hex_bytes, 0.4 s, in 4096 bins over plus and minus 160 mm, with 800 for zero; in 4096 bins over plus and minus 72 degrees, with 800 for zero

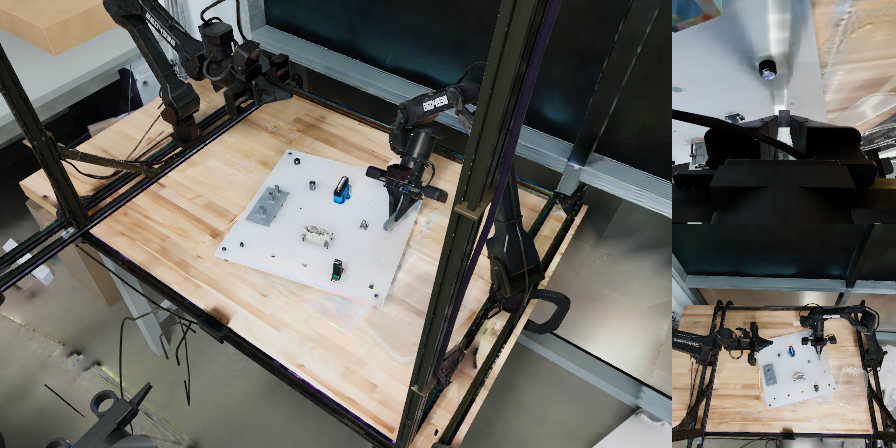R 132 841 789, -33 71 -62, 80 -14 -58, 10. Camera 903, 0 74 67, 100 0 0

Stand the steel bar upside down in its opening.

5D08F59757E287AD29FFF
